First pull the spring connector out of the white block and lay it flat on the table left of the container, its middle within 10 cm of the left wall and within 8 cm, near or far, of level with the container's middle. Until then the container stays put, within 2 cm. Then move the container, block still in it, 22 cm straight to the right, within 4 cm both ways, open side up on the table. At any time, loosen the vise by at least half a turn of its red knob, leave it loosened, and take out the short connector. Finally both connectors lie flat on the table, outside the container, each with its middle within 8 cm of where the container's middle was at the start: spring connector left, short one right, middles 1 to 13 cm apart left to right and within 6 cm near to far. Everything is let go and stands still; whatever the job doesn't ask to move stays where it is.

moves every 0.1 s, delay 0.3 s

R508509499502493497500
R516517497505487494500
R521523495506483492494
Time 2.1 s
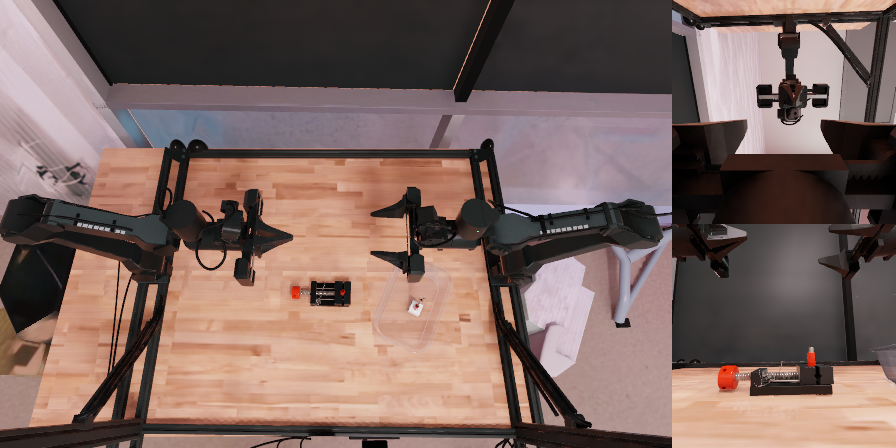C567 R524693328400510502498501400080

R522523495506482492494
R522523496506482492493
R522524495506481492500
R522524495506482492495
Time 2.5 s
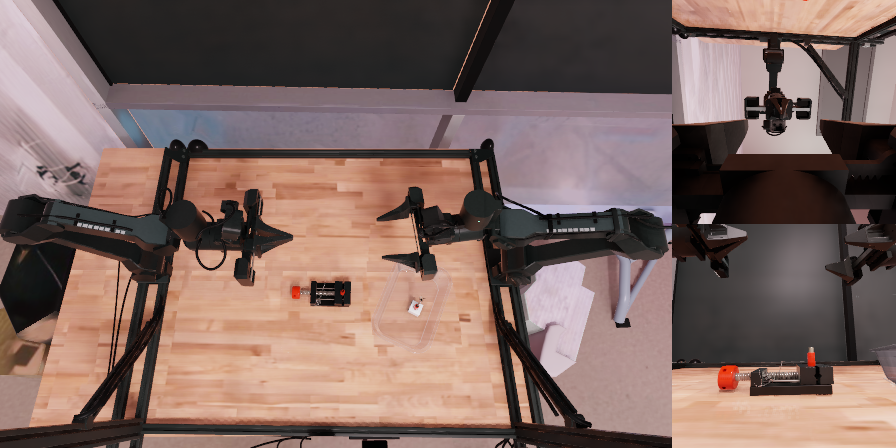C567 R530699327403518486515506401077

R523523495506482493500
R523522495506481493494
R523522496506481492500
R523522496506482493494
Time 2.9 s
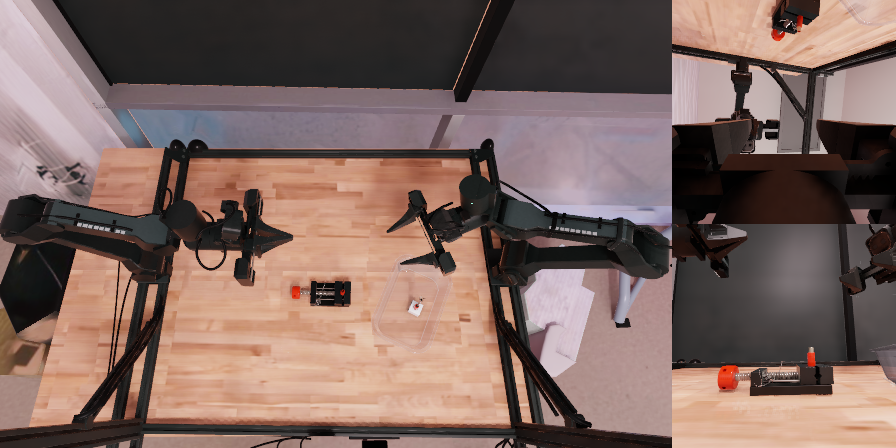C567 R539709325412531464540510409070

R523523496505483492500
R522523496506483492495
R521521495506482493500
R519522494506482493494
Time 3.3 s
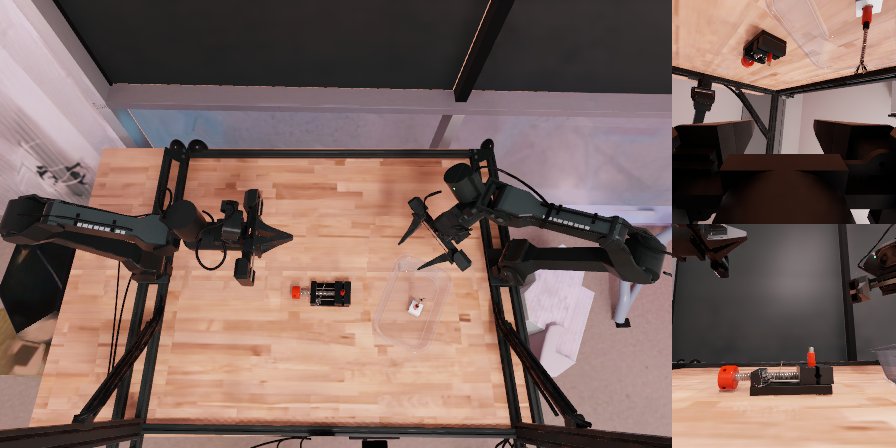C567 R548718323427543446563511423064

R517522493506483492500
R514523491506483492494
R512523489507483492500
R509521487506484493494
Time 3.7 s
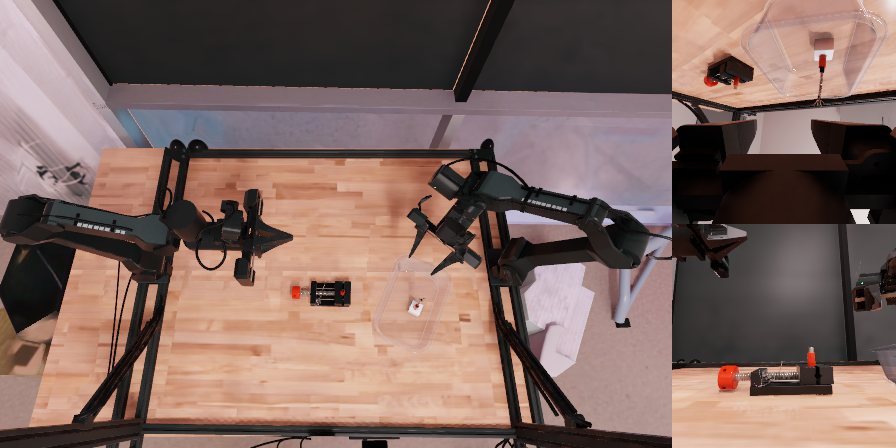C567 R556727320448554435581509442058

R505518489505487494500
R503514491504489495500
R501508495503494497500
R501506495502495498500
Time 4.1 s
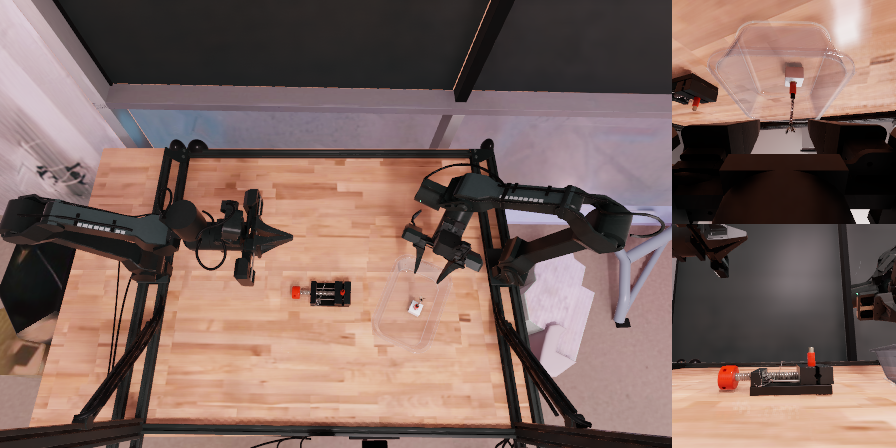C567 R560736315470564430593503463051

R500506495501496498500
R500506495502495498500
R499505496502496499500
R499504497501496499500
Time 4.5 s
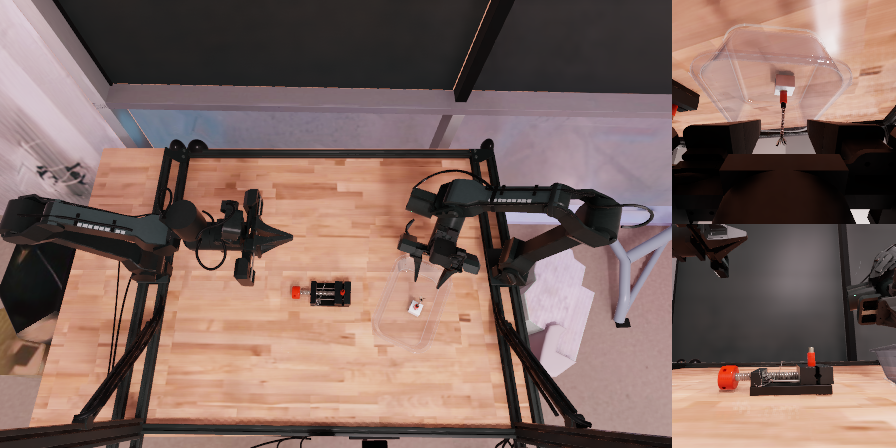C567 R561739312480568430596500472050

R499505496501497498500
R500504496501497498500
R500504497501497499500
R500502499
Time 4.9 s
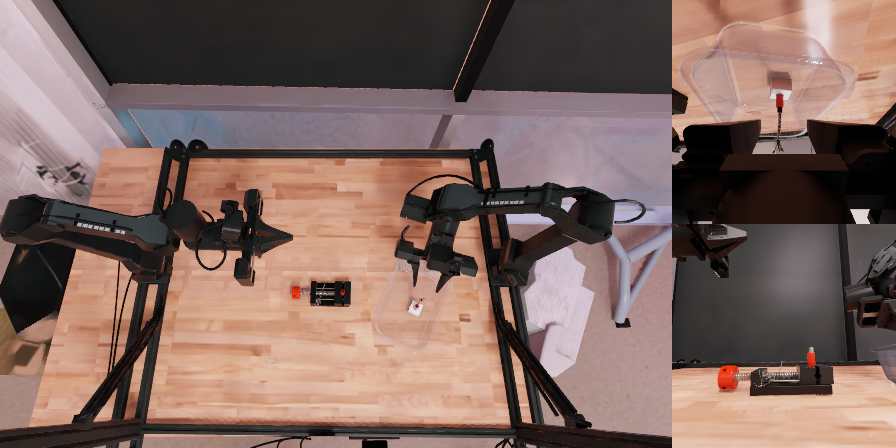C567 R561741311485570430597498478050

hold
hold
hold
R497508494501500500492
